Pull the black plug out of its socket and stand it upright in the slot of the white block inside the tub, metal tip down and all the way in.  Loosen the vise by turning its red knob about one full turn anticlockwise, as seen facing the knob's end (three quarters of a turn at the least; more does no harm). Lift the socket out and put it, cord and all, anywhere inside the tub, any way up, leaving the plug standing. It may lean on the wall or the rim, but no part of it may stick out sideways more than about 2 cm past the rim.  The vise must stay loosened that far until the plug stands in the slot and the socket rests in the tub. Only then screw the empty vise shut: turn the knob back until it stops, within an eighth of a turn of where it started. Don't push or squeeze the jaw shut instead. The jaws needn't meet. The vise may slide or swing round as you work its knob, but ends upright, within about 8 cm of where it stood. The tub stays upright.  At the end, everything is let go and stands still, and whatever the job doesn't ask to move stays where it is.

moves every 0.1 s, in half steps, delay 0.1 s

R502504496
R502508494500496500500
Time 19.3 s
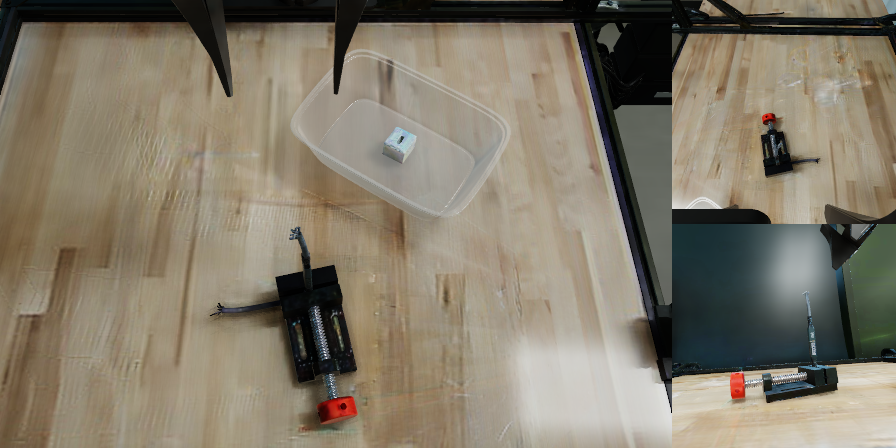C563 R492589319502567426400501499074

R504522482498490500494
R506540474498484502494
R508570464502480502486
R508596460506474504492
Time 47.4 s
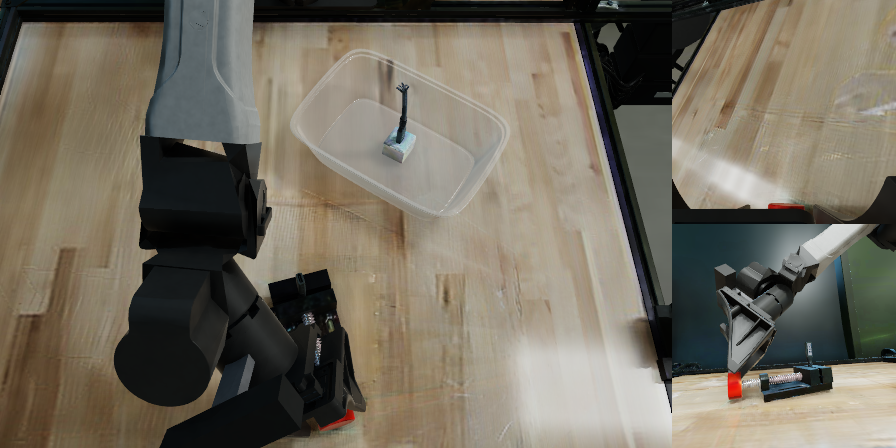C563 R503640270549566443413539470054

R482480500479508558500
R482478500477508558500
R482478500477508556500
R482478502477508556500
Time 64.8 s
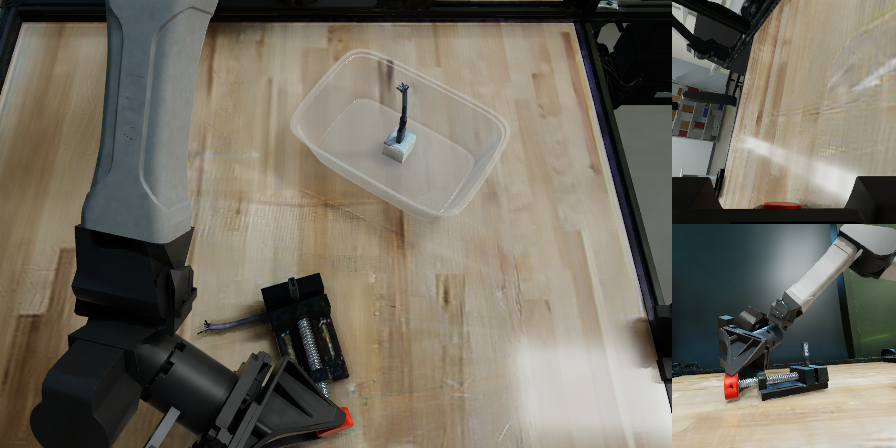C563 R502642269580538453451586485032

R506500504504498492490
R504500504504498492490
R504500504504498494490
R504500504
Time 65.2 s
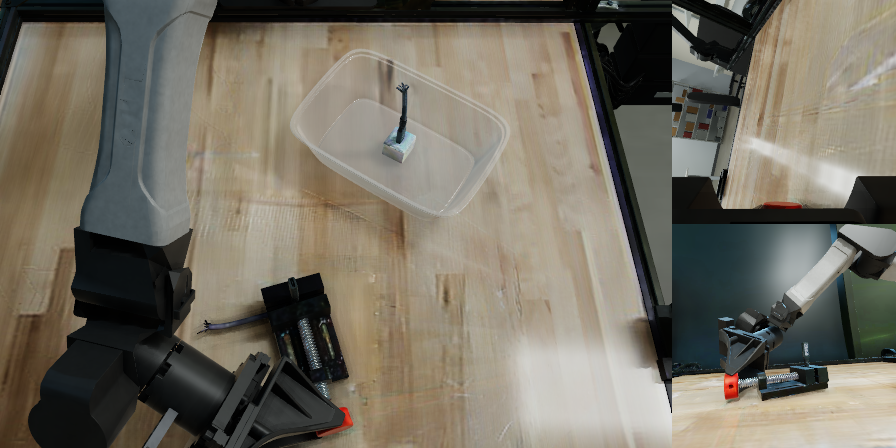C563 R502642269581536454453587486032

R504502504
R504502504
R504502504
R504502502
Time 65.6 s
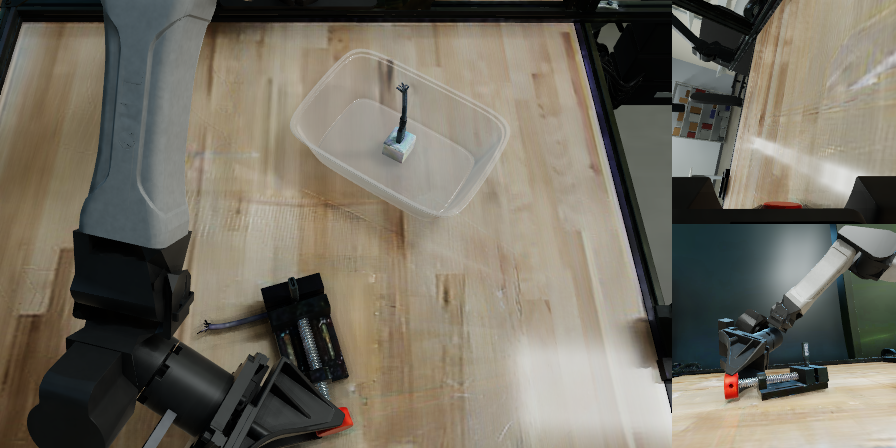C563 R502642269582535454454588486032

R504500502
R502502502
R504502502
R504502502
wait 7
R502502502500500502514
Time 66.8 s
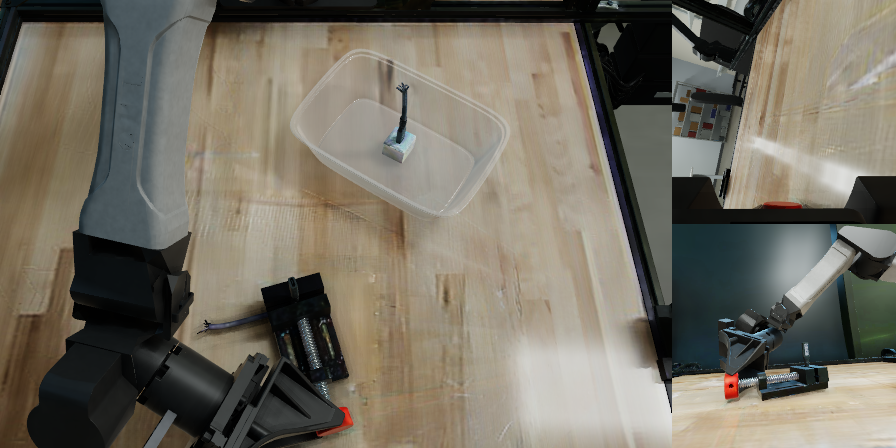C563 R502642269582535454454588486031

R502502502500500502512
R500500500500500504510
R494506498500504508500
R490504496496504516500
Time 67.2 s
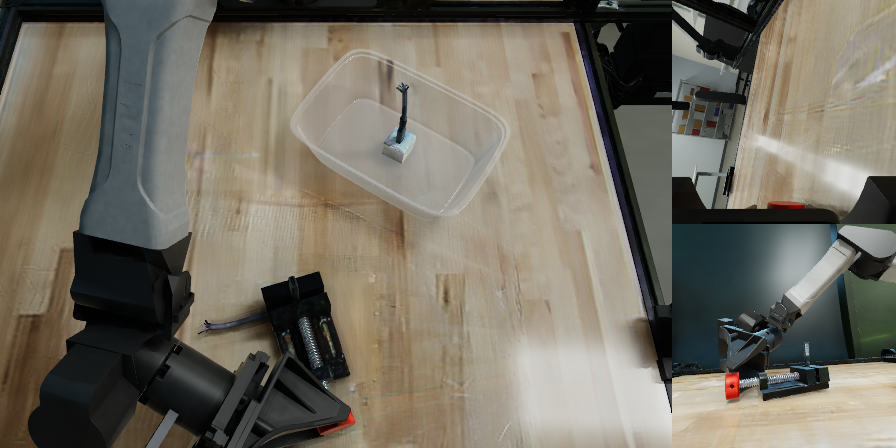C563 R503642270583534455456589486043

R486500494494504524500
R480494492490504536506
R472490488486506548506
R464476490481508558505
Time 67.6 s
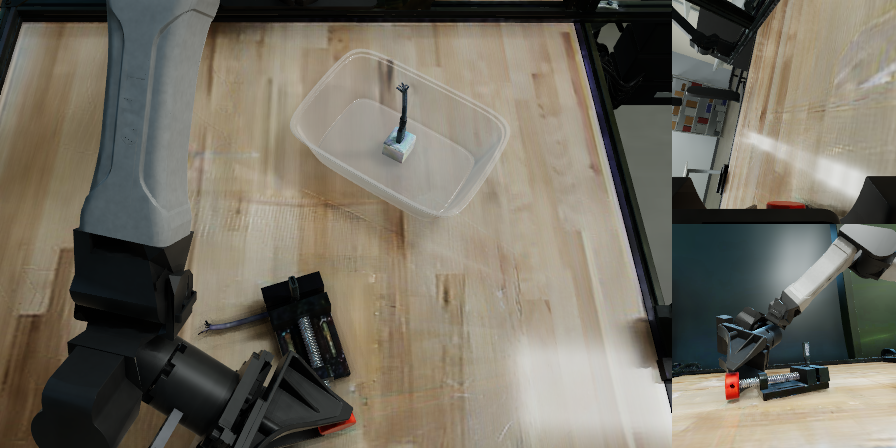C563 R503642270581539456451585484045

R454466488475510564500
R448450501473512566500
R444432513469514566500
R446416523465512566500
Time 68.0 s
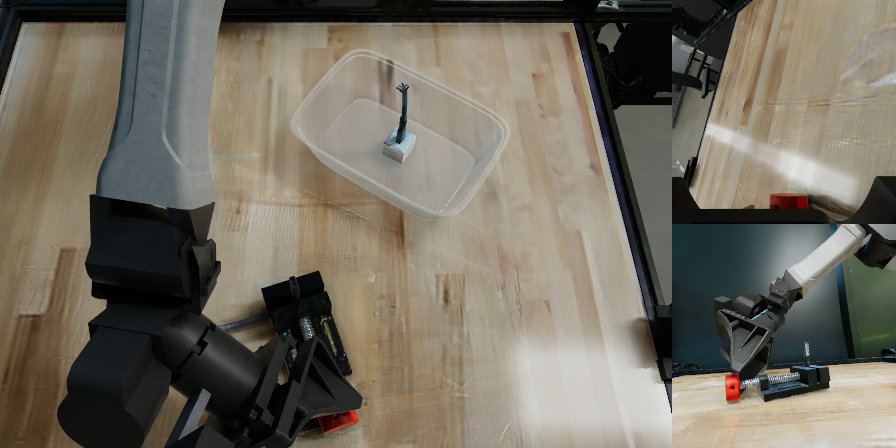C563 R503641273570556455431570480047

R448406527463512566500
R452408526459510564500
R452414530459510564500
R446430529457508562500
